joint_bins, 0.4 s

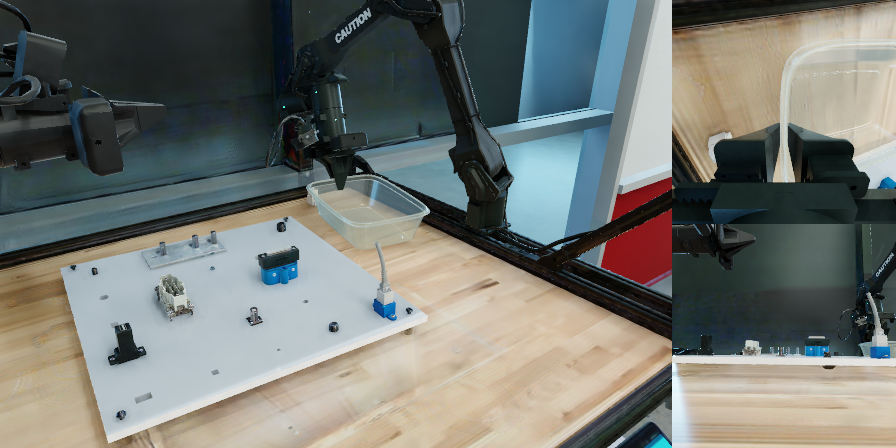R joints -68 113 78 -73 -11 -60, 136 -252 59, 6 35 -93, 15 92 36, 6. Camera 699 557 402, -52 -76 -40, -83 56 0

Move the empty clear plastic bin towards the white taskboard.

140 97 92 133 125 135 0
